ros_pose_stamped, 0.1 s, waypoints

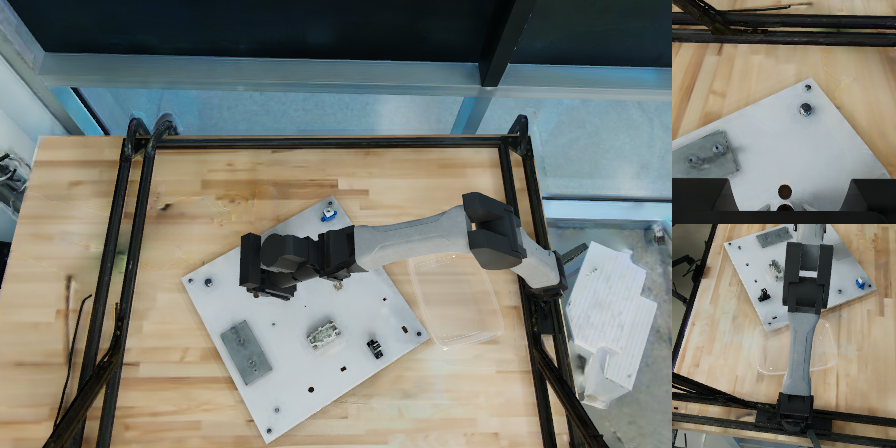R 583 17 77, 74 3 -67, 4 -100 0, 27. Camera 451 300 1072, -1 -39 -92, -100 0 1
pose: {position: {x: 0.5826, y: 0.0167, z: 0.0767}, orientation: {x: -0.914, y: -0.016, z: -0.406, w: 0.009}}
gripper: {position: 0.0269}

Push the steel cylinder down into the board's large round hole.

pose: {position: {x: 0.5827, y: 0.0167, z: 0.0768}, orientation: {x: -0.915, y: -0.018, z: -0.404, w: 0.006}}
gripper: {position: 0.0000}
